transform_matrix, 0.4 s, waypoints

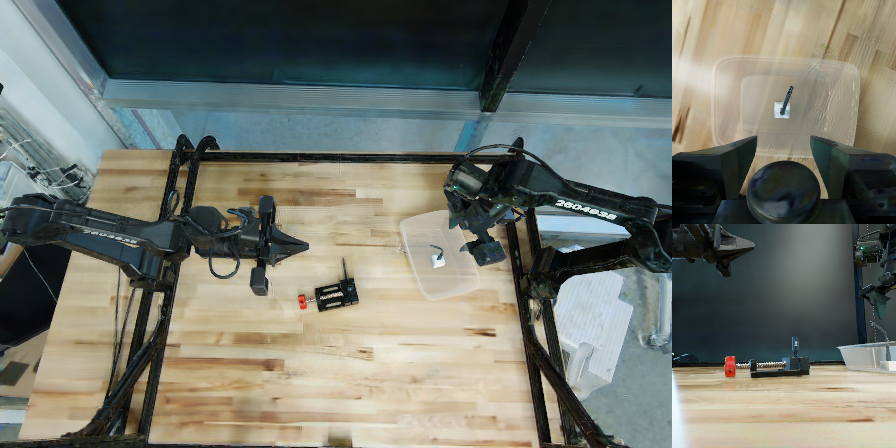R 208 -75 143, 22 7 -97, 32 -95 0, 55. Camera 463 302 1029, 2 -41 -91, -100 -3 -1
matrix: 0.922 0.319 0.218 0.208 0.311 -0.948 0.069 -0.075 0.228 0.005 -0.974 0.143; gripper: 0.055

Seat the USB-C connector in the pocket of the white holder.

matrix: 0.921 0.321 0.219 0.206 0.314 -0.947 0.068 -0.075 0.229 0.006 -0.973 0.155
